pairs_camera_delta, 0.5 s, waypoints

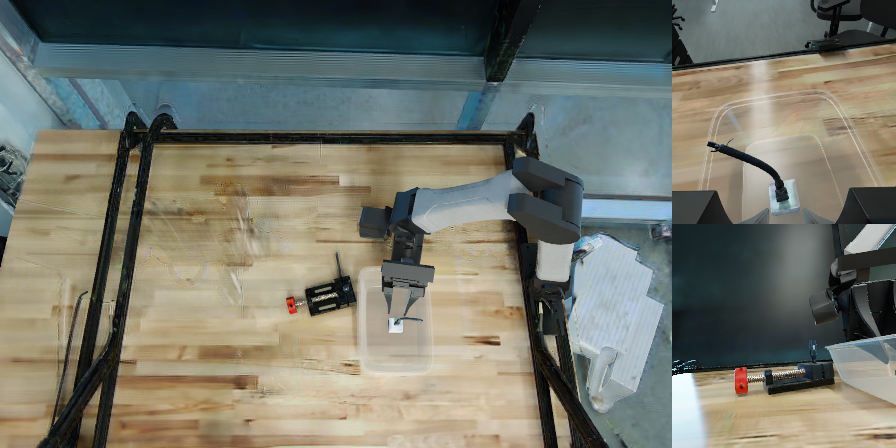R 125 174 1055, -12 98 13, -99 -13 7, 29. Camera 1083, 1 -38 -93

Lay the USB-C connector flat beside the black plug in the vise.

position x=+1 y=+20 z=-11 rotation rx=+0.2 ry=-2.3 rz=-3.8 grip=-1
